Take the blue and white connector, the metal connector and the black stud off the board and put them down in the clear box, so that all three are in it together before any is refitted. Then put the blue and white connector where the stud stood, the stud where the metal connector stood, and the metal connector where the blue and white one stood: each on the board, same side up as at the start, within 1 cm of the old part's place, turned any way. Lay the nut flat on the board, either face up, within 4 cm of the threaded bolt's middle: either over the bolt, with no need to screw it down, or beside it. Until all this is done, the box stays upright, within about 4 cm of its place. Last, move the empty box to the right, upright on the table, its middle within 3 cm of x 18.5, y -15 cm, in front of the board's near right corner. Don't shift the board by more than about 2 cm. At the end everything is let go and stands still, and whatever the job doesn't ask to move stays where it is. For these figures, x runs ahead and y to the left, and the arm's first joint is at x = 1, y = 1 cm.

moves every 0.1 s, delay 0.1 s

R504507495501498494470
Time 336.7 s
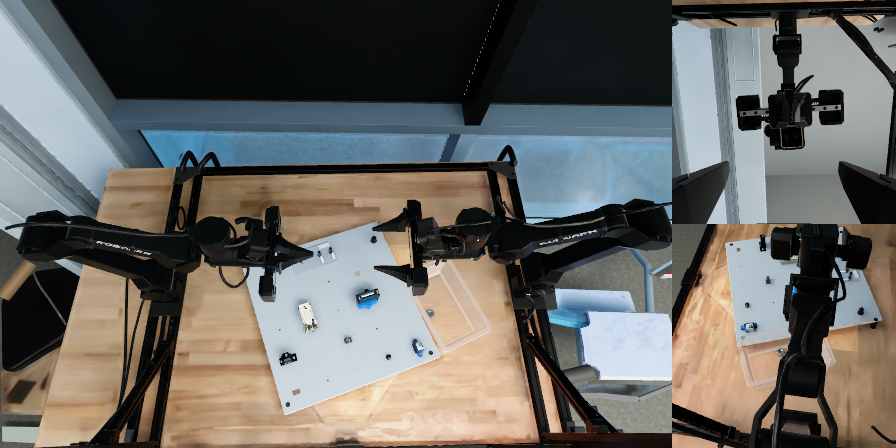C564 R515694335401510500500498400080

R508514491501496488470
R512522485502495485481
R515526484502496484500
R516528482502496485500
R516528482501496485500
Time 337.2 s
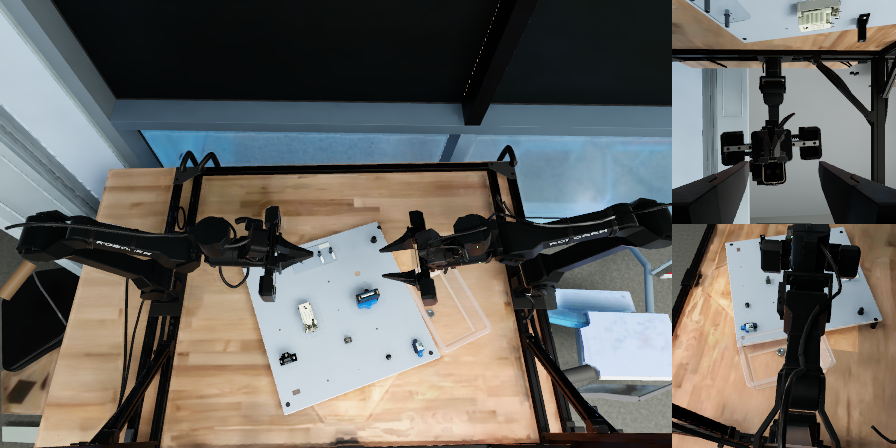C564 R521703329405531494507499400050

R516529482501495485500
R517528482501495484500
R517528482502495484500
R516528482502495485500
R516529482502496485500
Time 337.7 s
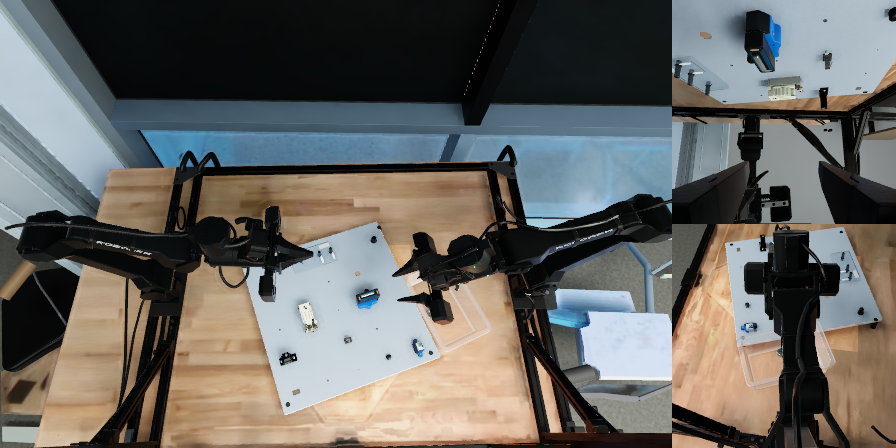C564 R529717320417555487515499401050

R517528482501496485500
R517527482501496485500
R517528483502495485500
R517527482502495485500
R516526483501496485500
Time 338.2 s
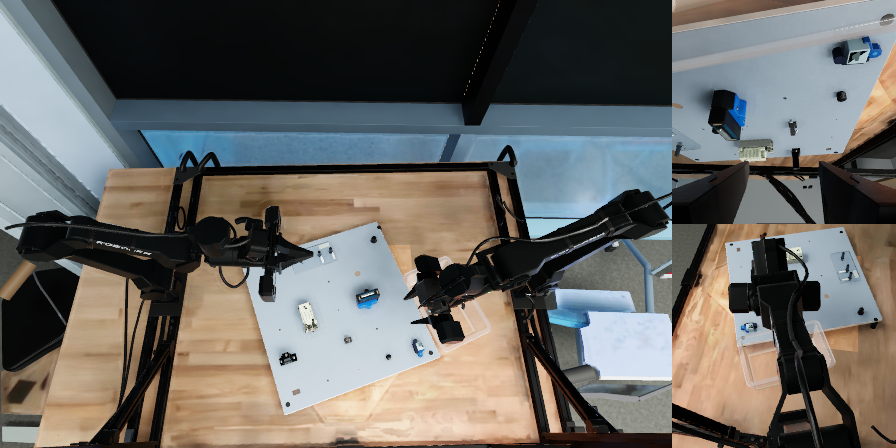C564 R538730311435574484522497402050

R510517489501498490500
R509515491501498492500
R509514491501497492500
R509515491501497492500
R507512492500498494500
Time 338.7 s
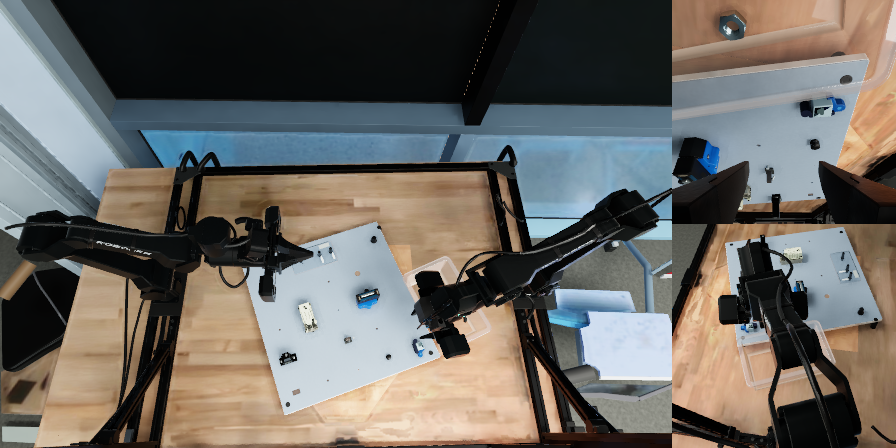C564 R544739305450585482526495404050

R504506496500499497500
R504505496500499496500
R504506496501499495500
R504506496501499495500
R503506497500499496500
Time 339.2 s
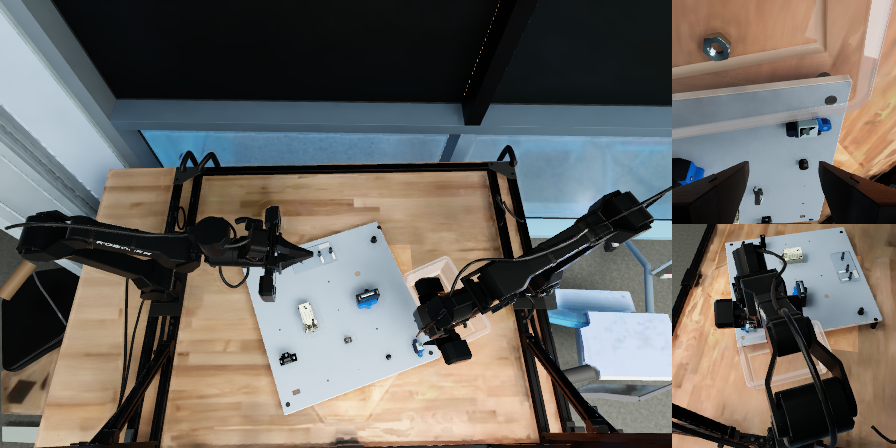C564 R546742303457588482528493404050

R503505497500499496500
R503505497500499496500
R503505497501498496500
R502504498
hold
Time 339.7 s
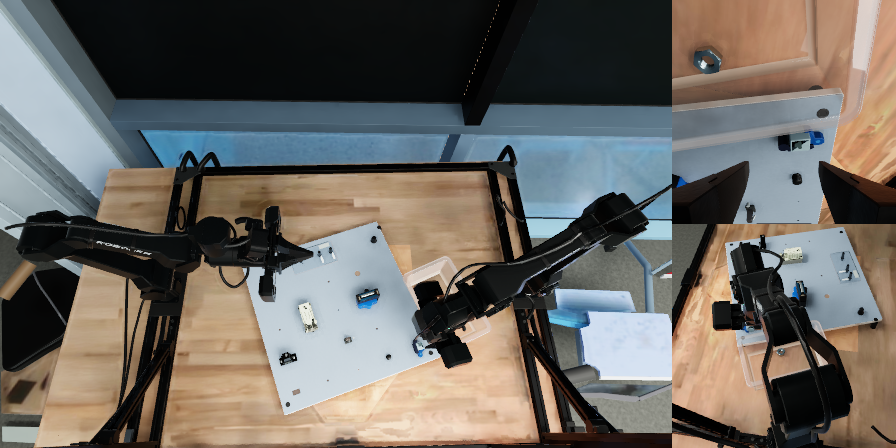C564 R547744302463591481529492405050

hold
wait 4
R499500497504501493500
R497501493508501485500
R496501491509501483500
R497504492510501483500
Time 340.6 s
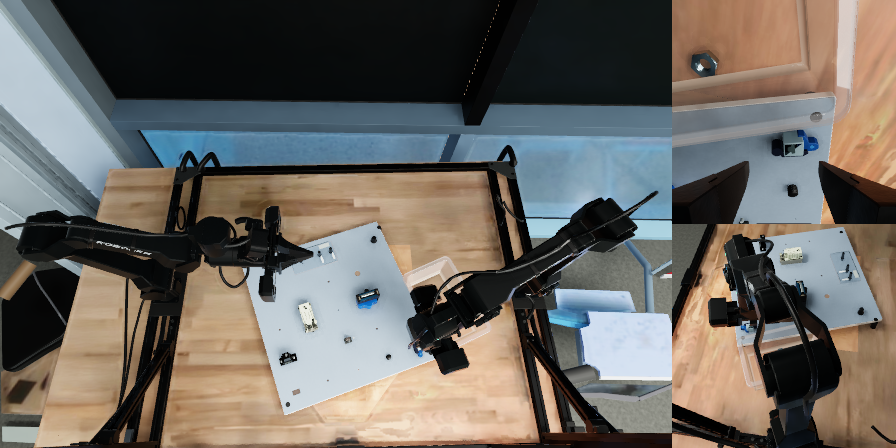C564 R547745300473595486529494404050

R497506494510500483500
R498508495510500482500
R498512497505501490500
R498514498501501497500
R500512499
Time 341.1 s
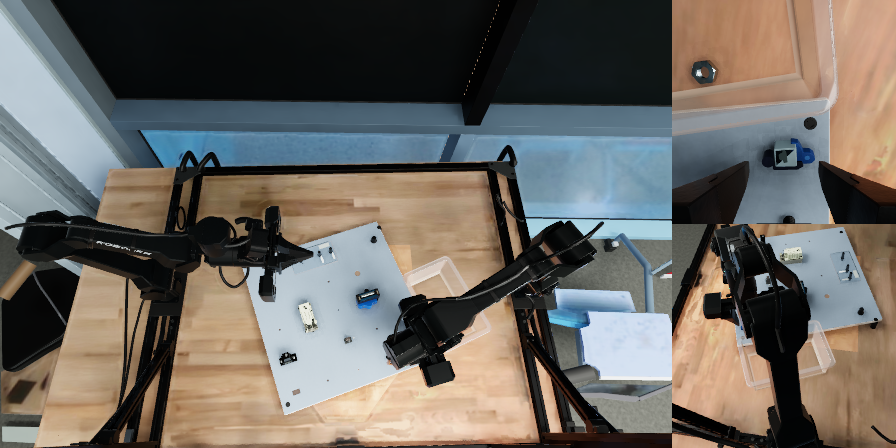C564 R546749297500600501527501404050

R500508500
R500503500501500500478
R500500500500500500478
R500499499500499500487
R500500501500500500488
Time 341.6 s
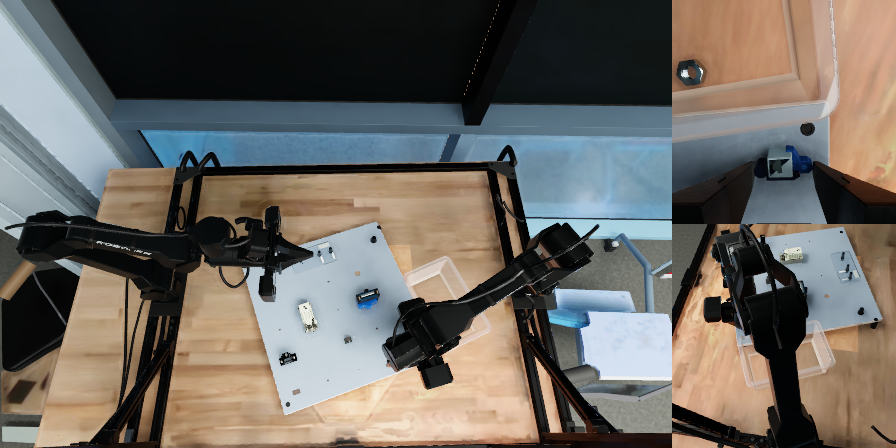C564 R546752297500600500527500404042

R500500501500500500488
R500500501500500500488
R500494501
R500488501
R500479501
R499473500
R500482500
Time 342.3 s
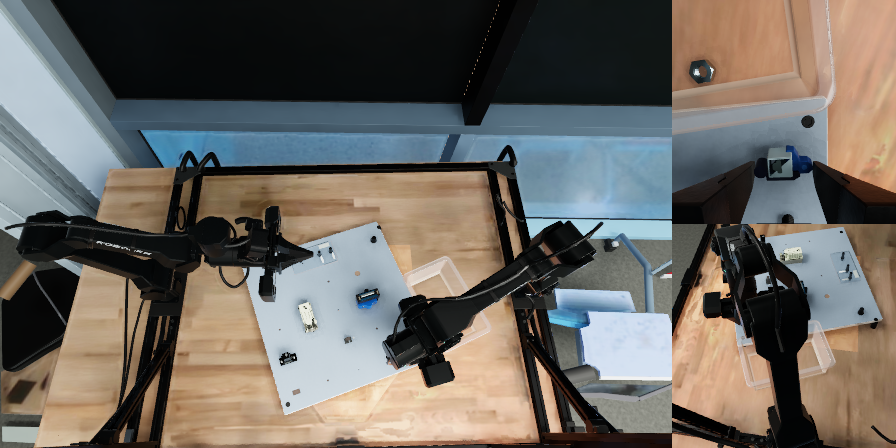C564 R546747297500600501526500404042

R499493500
hold
hold
R503497507500498501490
R507495515501497500490
R512493524501497500490
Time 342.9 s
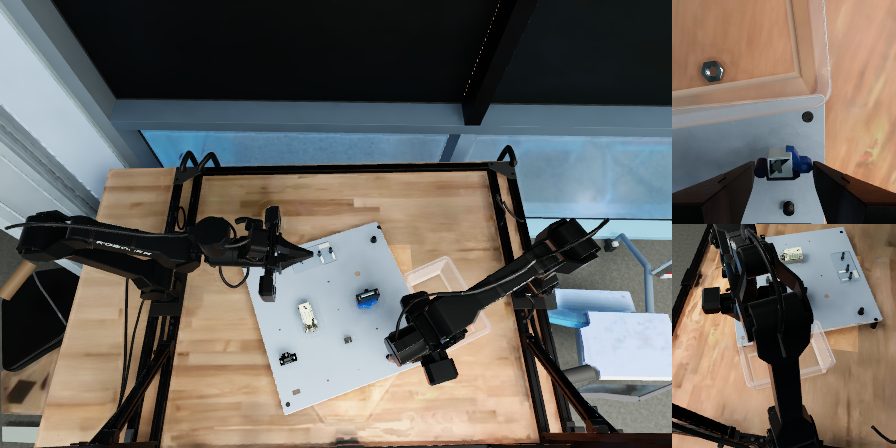C564 R546743298500600500527500404042

R514492528500496500490
R515493532500496500490
R514494532500496500490
R515498532501496500490
R515501531501496500490
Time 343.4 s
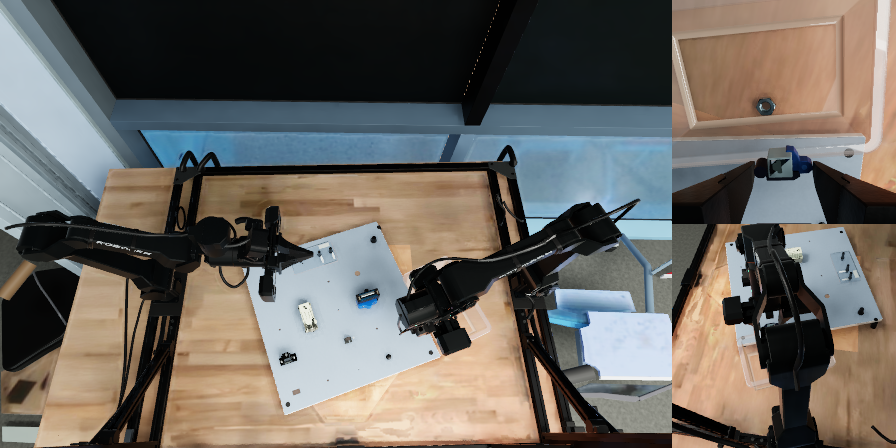C564 R553740313500600501534501406042

R514509530501496500490
R513515528500497500490
R511523522500497500490
R507525515500497500490
R503518508
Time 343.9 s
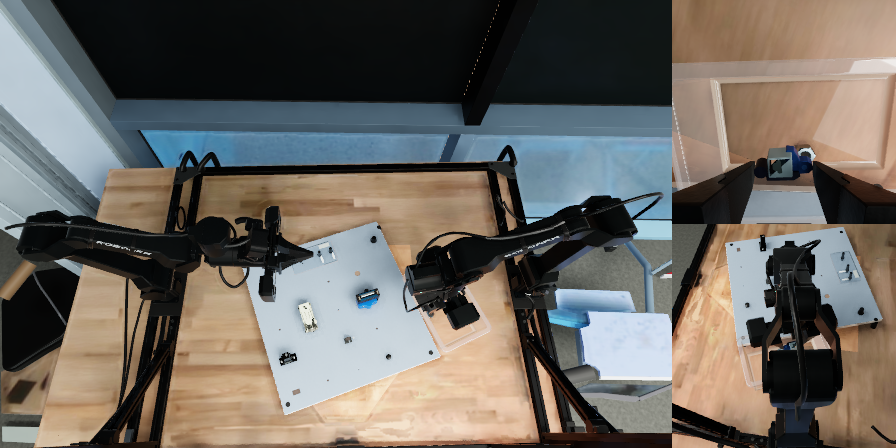C564 R560746327500600501539501408042

R501516504500498500490
R501516502
R501516502
R501512502
R500510501
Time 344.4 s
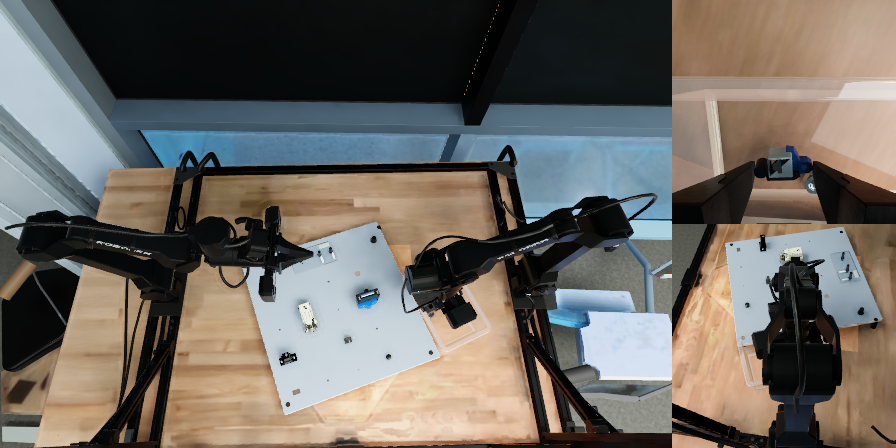C564 R561755328500600501542501409042

R500508500
R501507500
R501506500
R500506500
R500506500
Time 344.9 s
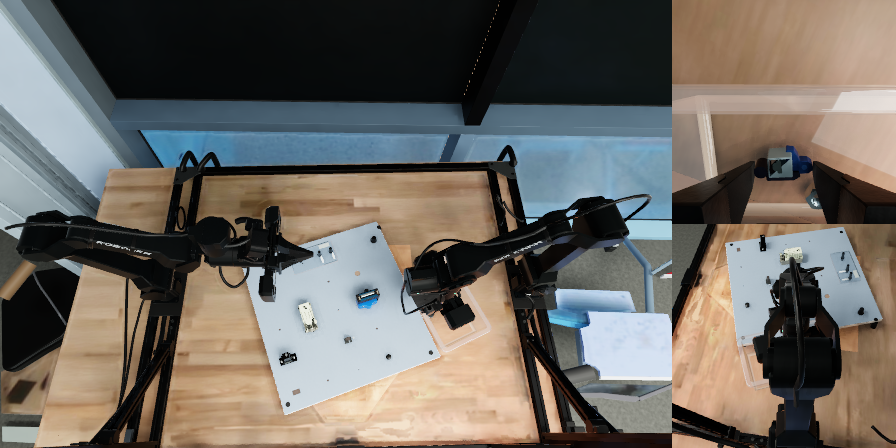C564 R561758329500600501542501409042

R500505500
R501502500
hold
hold
hold
R501501500500499500514
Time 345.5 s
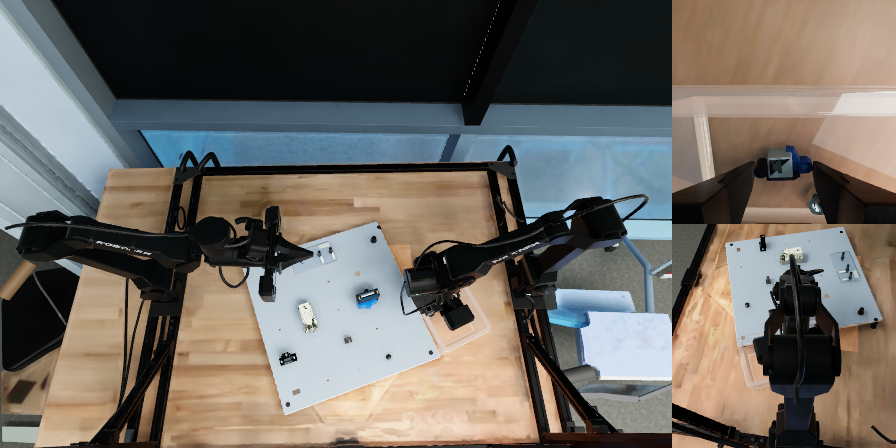C564 R561760329500600501542501409042

R500501501500500500510
R500501501500500500507
hold
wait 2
R500491500
R500482500
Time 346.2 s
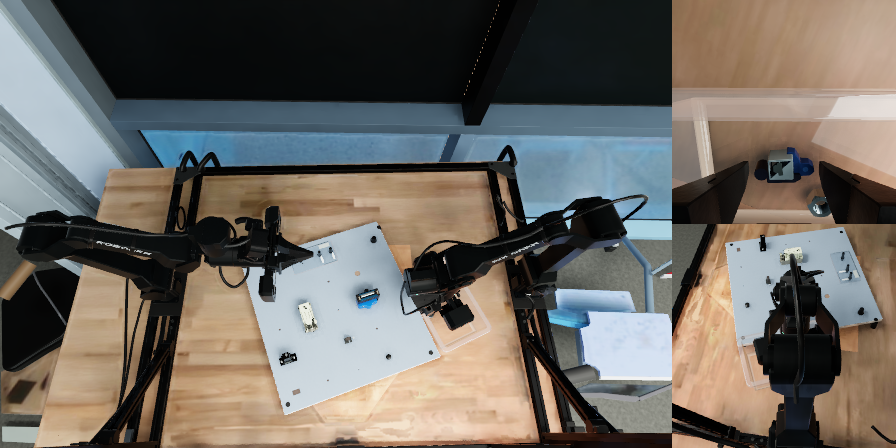C564 R561760329500600501542501409051

R495473498
R493469497
R485469495500501502477
R480473493499502502477
R475479491499501501486
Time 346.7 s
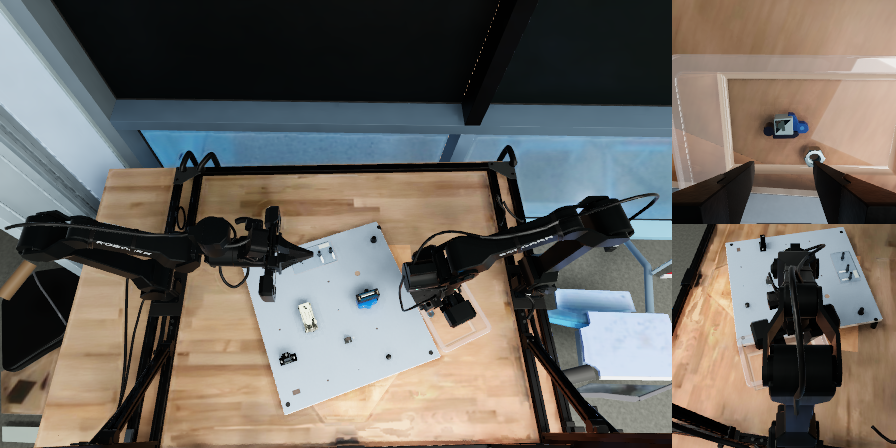C564 R557746327499600501542501409036

R472483490
R470487489500501501500
R469491489
R467494489499502501500
R467496489
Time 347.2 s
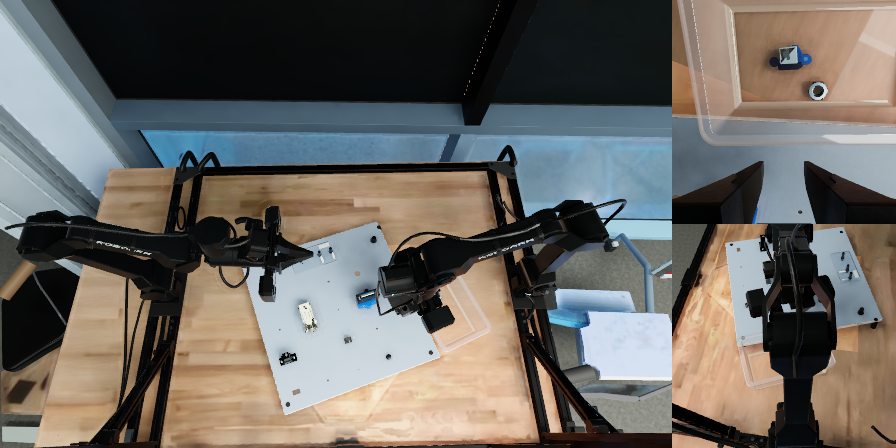C564 R544740323498600500540501408029

R467497489499501501500
R467498488
R467498488500501502500
R469498489
R481498493
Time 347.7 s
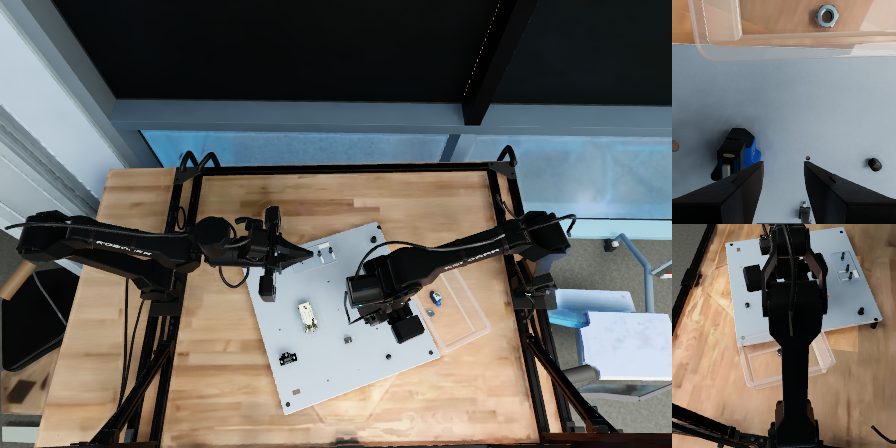C564 R525739317496600499539501408029

R484500494499500501500
R483500494
R483499493
R486499495
R493500497
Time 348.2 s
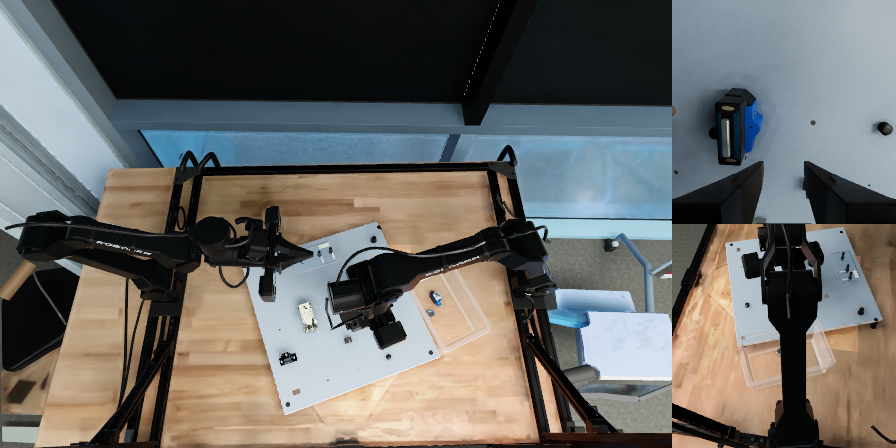C564 R517739314495600499539501408029

R494499497500501500500
R493499498
R492499498
R494500498
R495500498500501501500
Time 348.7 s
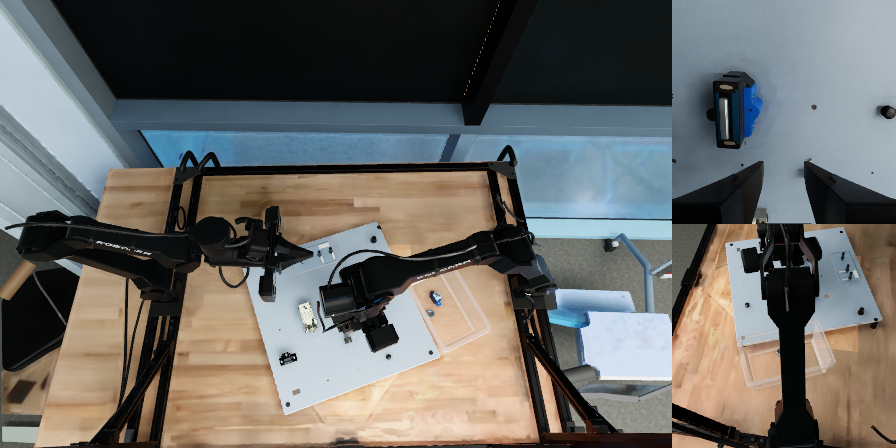C564 R514739313495600499538501407029

R494500498
R494500498
R496499498
hold
hold
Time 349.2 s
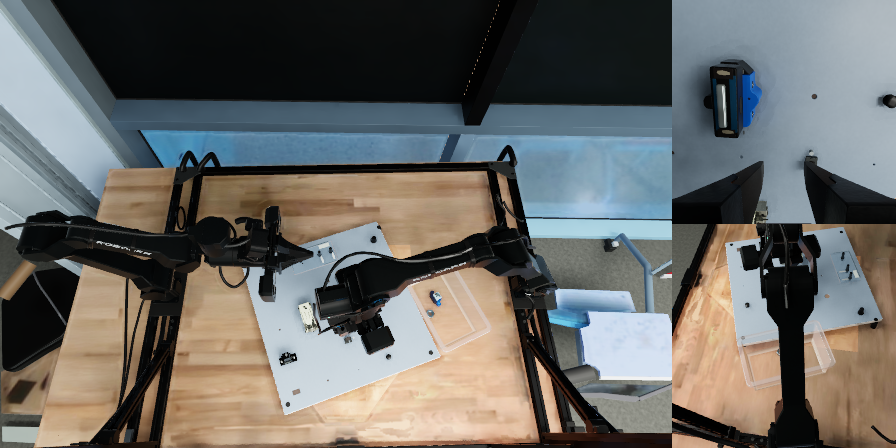C564 R511739311494600499538501407029

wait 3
R496503494
R493507488499502500500
R489513481
R488516478500502500500
R489518481
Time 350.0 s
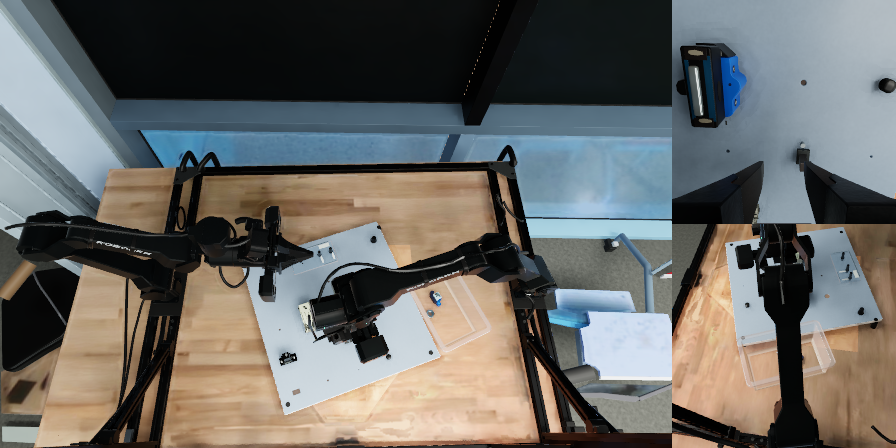C564 R509742308494600499535501407029

R492519486
R495518493
R497515497
R499511499
R500508500
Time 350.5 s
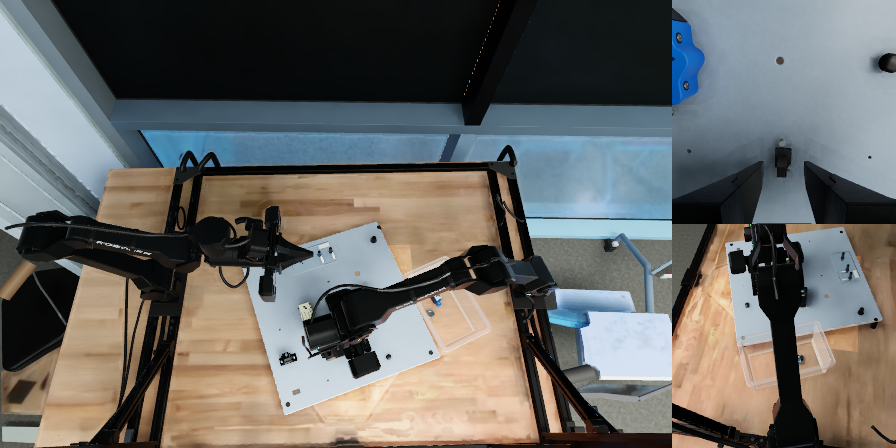C564 R505751301494600499535501406029

R499503500500500500471
R500502500500500500471
R499500500500500500484
R500500500500500500489
R500500500500500500489
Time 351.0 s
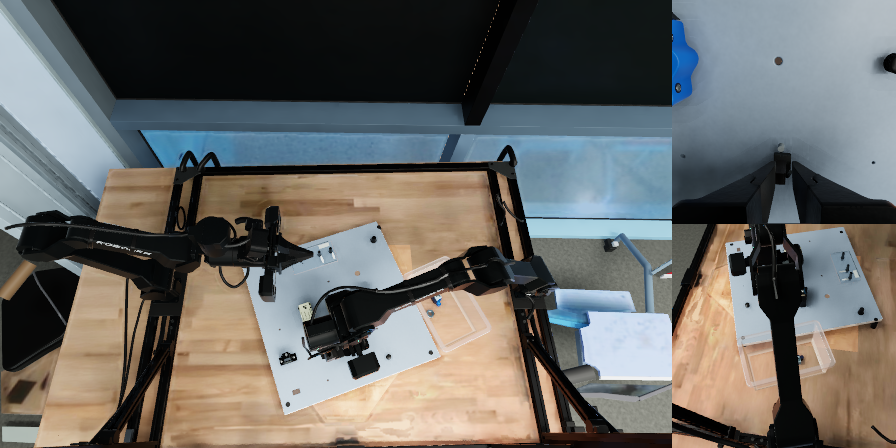C564 R505752301494600499535501406011

R500501500500500500489
R501496501
R501489501
R502480501
R501472501
R502482500
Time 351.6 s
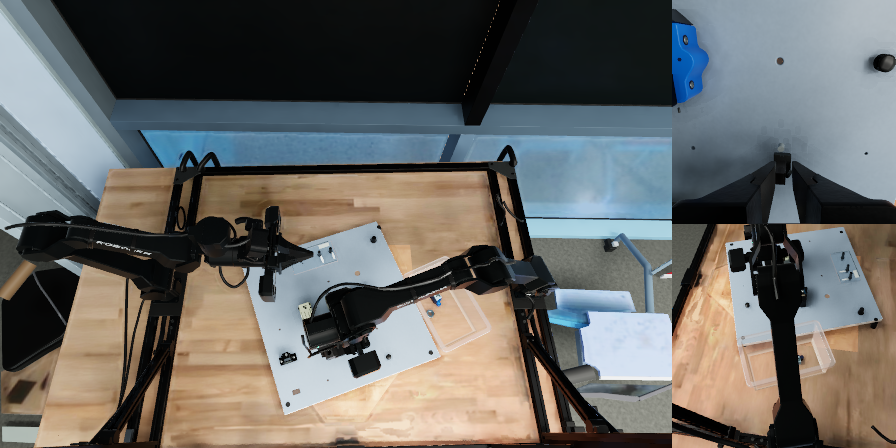C564 R505747301494600499535501406011

R500494500
hold
hold
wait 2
R508499502
R517496503
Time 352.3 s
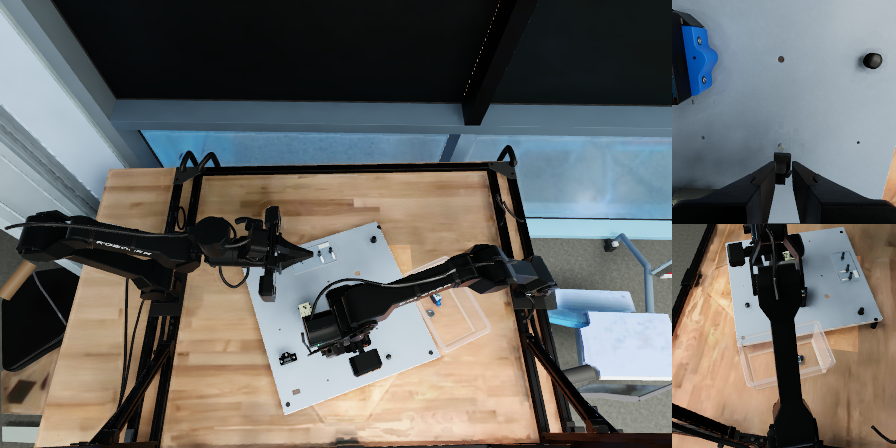C564 R505744301494600499535501406011

R526494505500499500490
R531493505
R533491506500498500490
R533492505
R533492505
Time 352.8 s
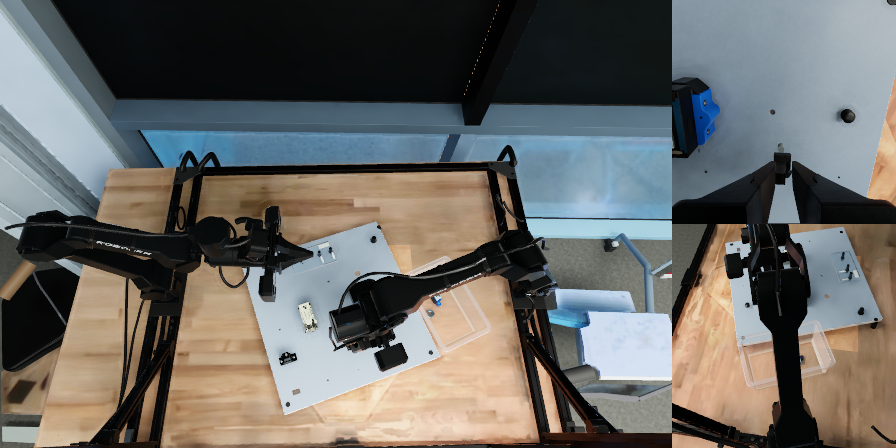C564 R520740304494600499536501407011

R533492506
R534492506500499500490
R534492506
R533492506500498500490
R533494506
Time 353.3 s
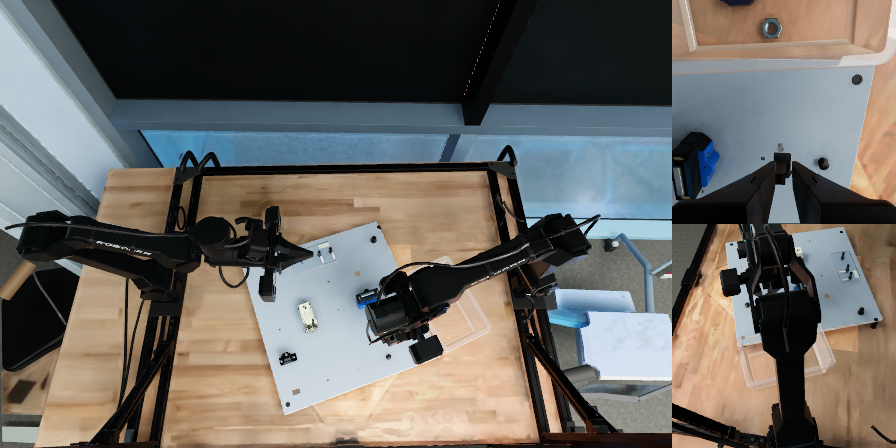C564 R535736306494600499537501407011

R534498506
R535501506
R533507505500499500490
R531513505
R525521504500498500490
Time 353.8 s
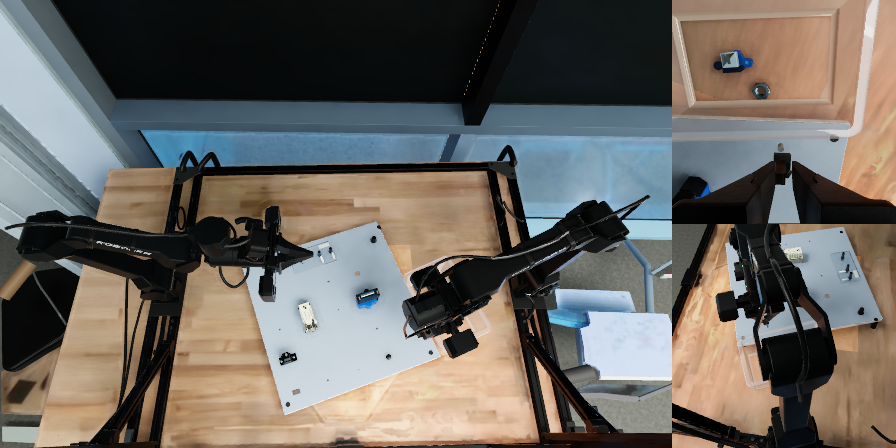C564 R553735309494600498539501408011

R521526504
R515530503
R510530501
R506521501500499500490
R503517501
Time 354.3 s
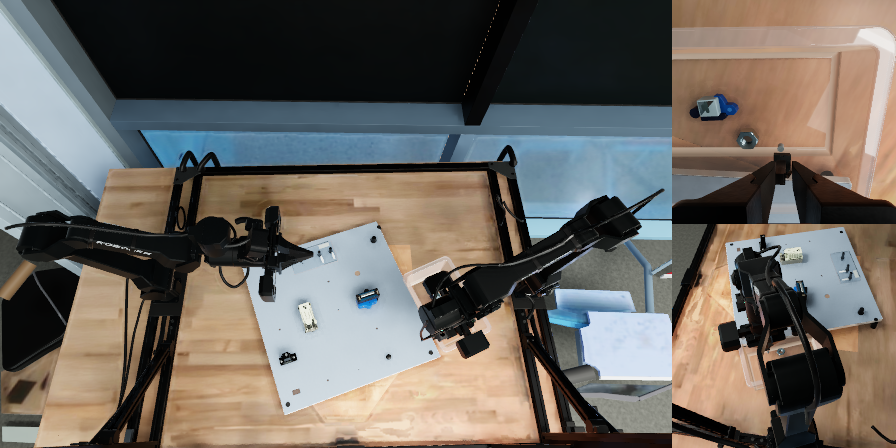C564 R562748311494600498541501409011

R501516500
R501516500
R501513500
R501510500
R501508500
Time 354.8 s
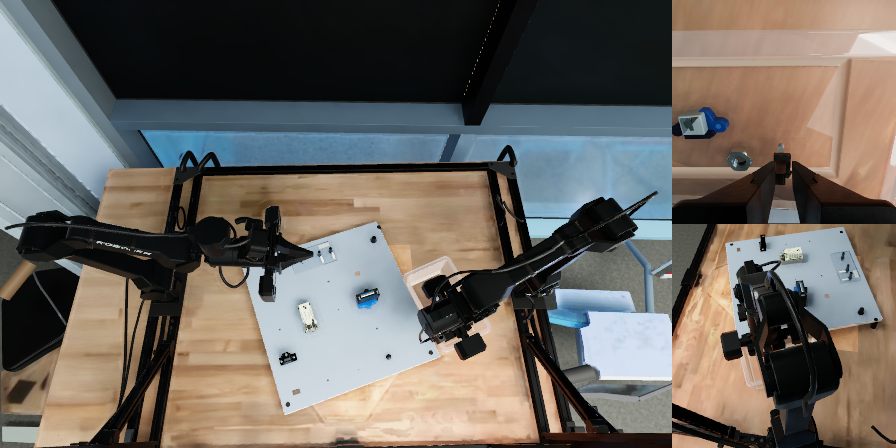C564 R562755311494600498541501409011

R500507500
R501507500
R501507500
R500506499
R500505500
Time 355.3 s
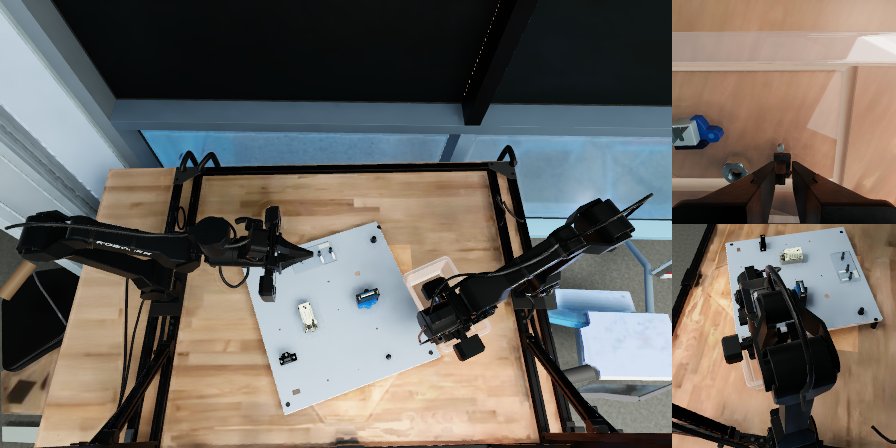C564 R563758311494600498541501409011

R500502500
hold
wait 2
R501501500500500500514
R500500500500500500510
R499500500500500500508
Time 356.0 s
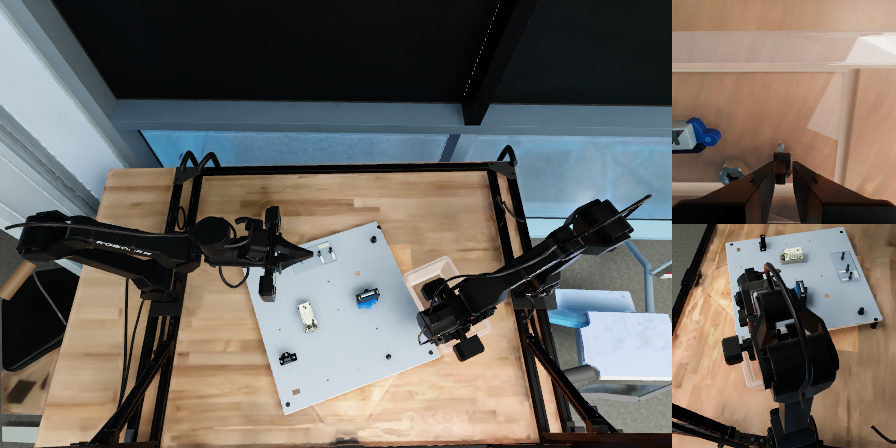C564 R563759311494600498541501409012

hold
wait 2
R499491500
R500482500
R497473504
R495470509
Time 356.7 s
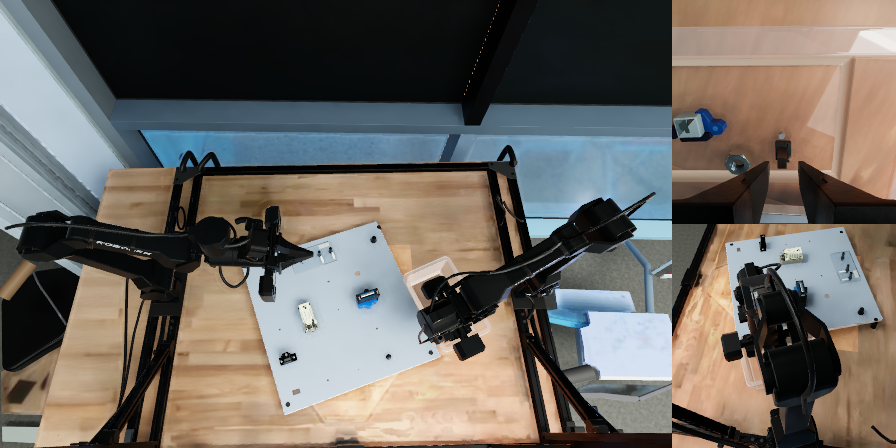C564 R562755311494600498541501409020

R490473517500501499509
R487478522500501499509
R484484526500501499506
R483489528
R483493529501501499500
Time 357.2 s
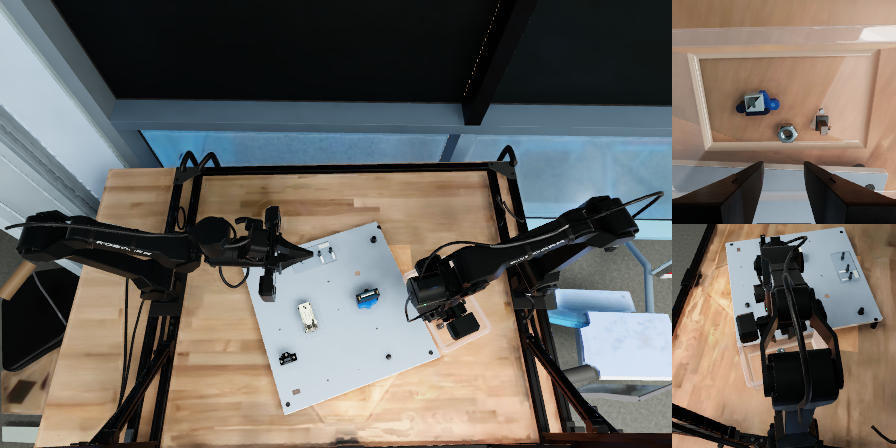C564 R556744321495600499540501408029

R482494530
R483497530501501499500
R482498530
R482500530500501499500
R482499530500501499500
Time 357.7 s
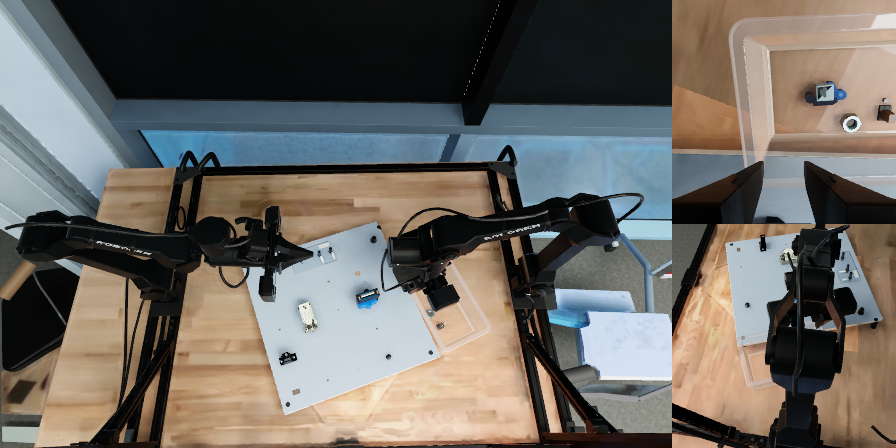C564 R547742336497600499538501407029

R482500530501501499500
R481499529501501499500
R482500530
R482500530500501499500
R482500529
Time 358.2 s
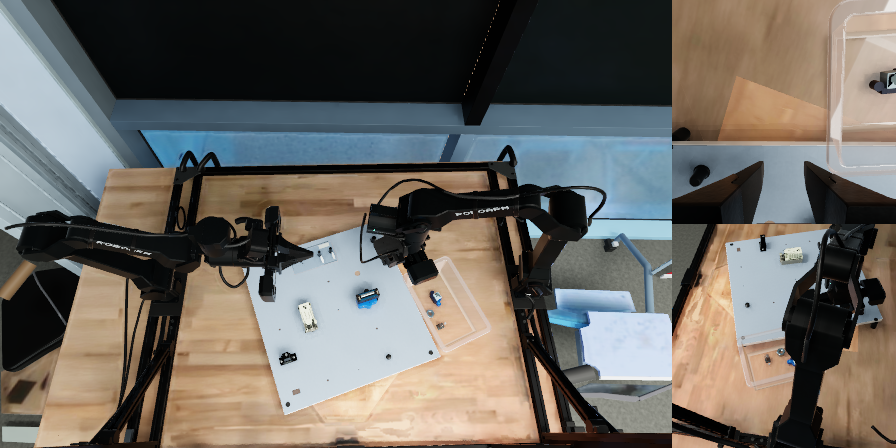C564 R538742351499600500536500407029

R483500527500501499500
R489499518
R492500515501501499500
R491501514
R491501515
